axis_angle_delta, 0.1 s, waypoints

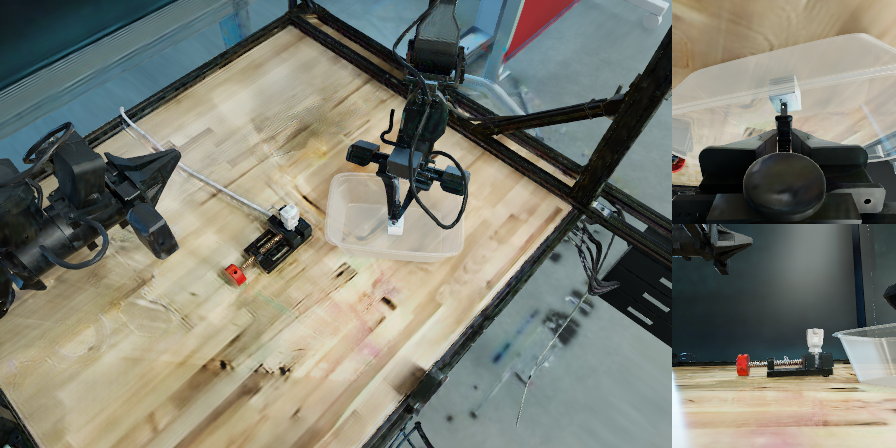R 289 165 58, 53 22 -82, -38 92 1, 12. Camera 693 430 747, -39 -38 -84, -70 71 -1

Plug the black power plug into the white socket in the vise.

position: 0.0 0.0 1.1; rotation: 0.30 -0.92 -0.24 0.6; gripper: 0.0
